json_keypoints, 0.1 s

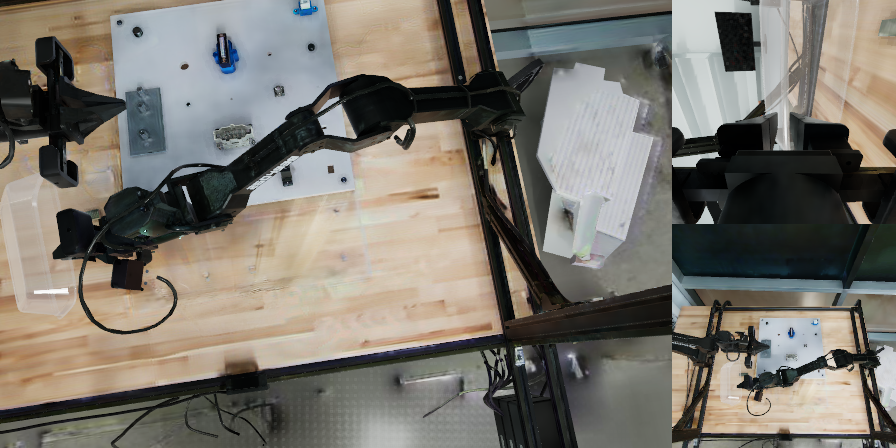R 682 154 128, 97 11 -22, -22 -3 -97, 12. Camera 310 355 983, -3 -21 -98, -99 14 0
{"arm": {"points": [565.9, 140.2, 155.3, 685.7, 154.2, 144.1, 678.5, 153.3, 112.7]}}

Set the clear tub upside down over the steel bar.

{"arm": {"points": [565.9, 140.7, 145.3, 685.0, 154.5, 129.3, 677.6, 153.6, 100.9]}}
